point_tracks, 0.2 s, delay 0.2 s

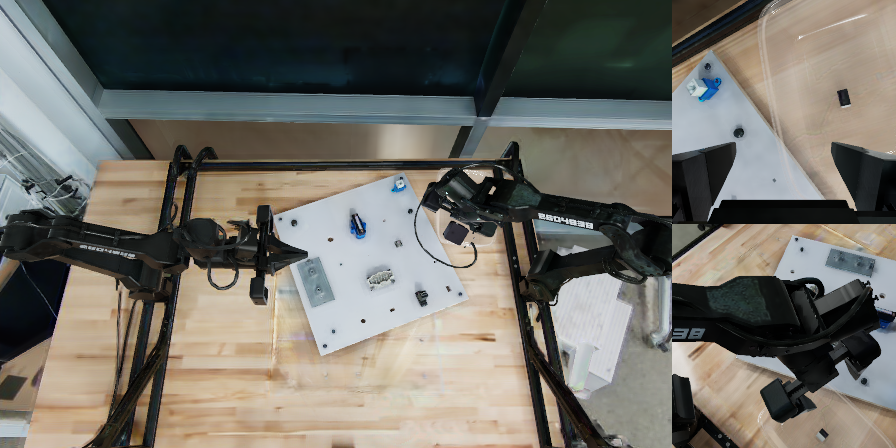R 275 -33 1072, -19 1 98, 89 42 17, 80. Camera 1065, 0 -42 -91
0: (471.5, 208.7, 0.954)
1: (430.2, 202.2, 1.064)
2: (464.7, 219.2, 1.081)

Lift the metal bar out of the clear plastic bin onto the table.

0: (479.5, 205.2, 0.961)
1: (443.3, 206.6, 1.081)
2: (482.8, 213.9, 1.081)
